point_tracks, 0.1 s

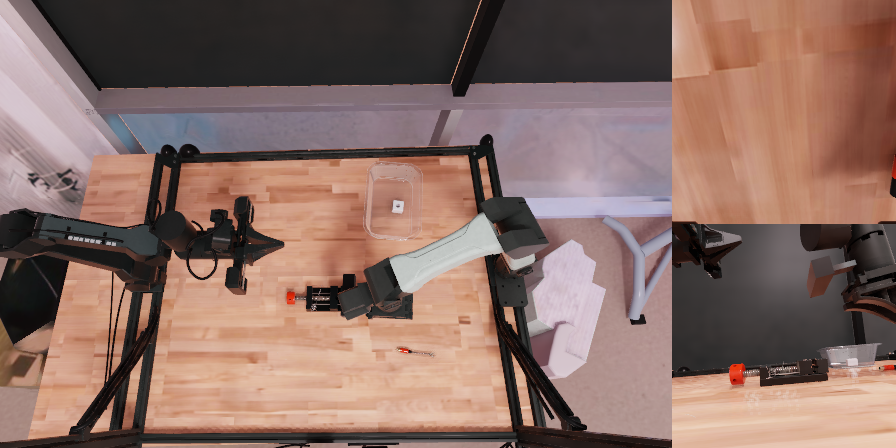R 172 194 1000, 17 36 92, 7 -93 35, 24. Camera 1065, 0 -39 -92
0: (409.3, 296.8, 0.890)
1: (410.0, 317.1, 0.993)
2: (410.2, 298.0, 1.008)

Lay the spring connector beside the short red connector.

0: (421.7, 315.1, 0.864)
1: (416.3, 334.8, 0.967)
2: (417.7, 315.3, 0.983)
